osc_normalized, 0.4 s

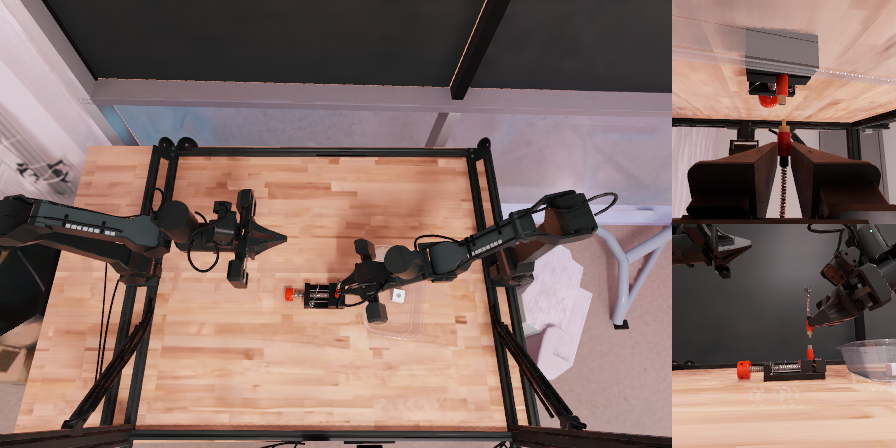R 413 57 98, 86 12 -50, -14 99 -1, 10. Camera 472 308 1046, -4 -40 -92, -100 1 5

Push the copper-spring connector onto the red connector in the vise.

[0.002, -0.004, -0.050, 0.007, -0.054, 0.016, 1.00]
